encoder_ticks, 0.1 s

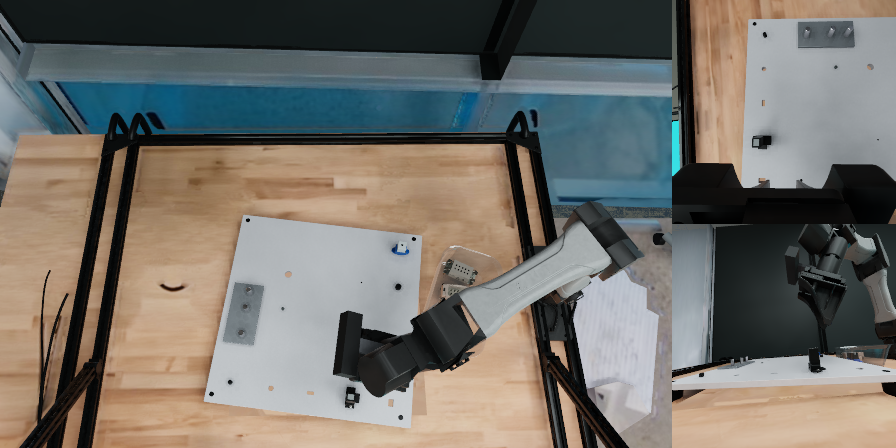R joints 28 103 86 -50 14 33, 355 170 127, 45 -4 -89, -13 -99 -2, 32. Camera 450 313 1056, -2 -41 -91, -100 1 2
2371,3221,3028,1479,2212,2426,32

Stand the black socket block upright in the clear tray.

2382,3325,3146,1402,2193,2440,33
